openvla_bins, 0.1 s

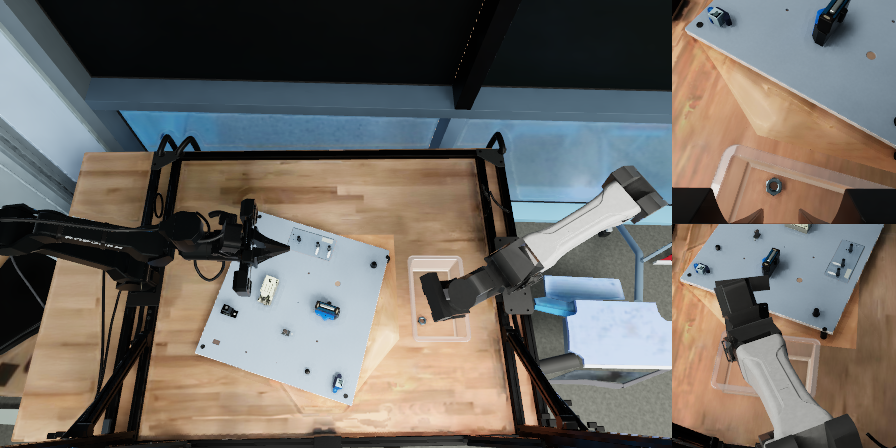R 228 195 992, -59 45 67, -26 -89 37, 30. Camera 1069, 1 -39 -92

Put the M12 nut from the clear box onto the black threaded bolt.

127 132 136 129 130 130 103
